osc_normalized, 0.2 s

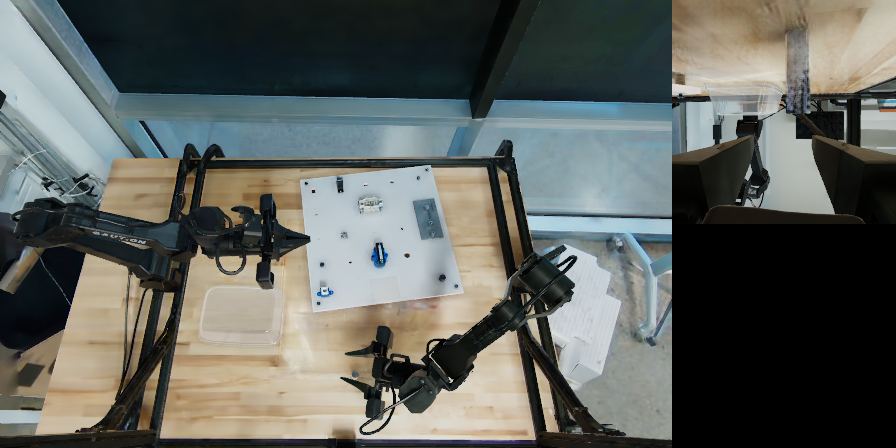R 457 208 77, 93 -18 -31, 19 98 1, 47. Camera 472 308 1024, 1 -43 -90, -100 1 -1

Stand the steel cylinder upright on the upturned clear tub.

[-0.026, 0.021, 0.003, -0.005, -0.023, 0.000, -0.16]
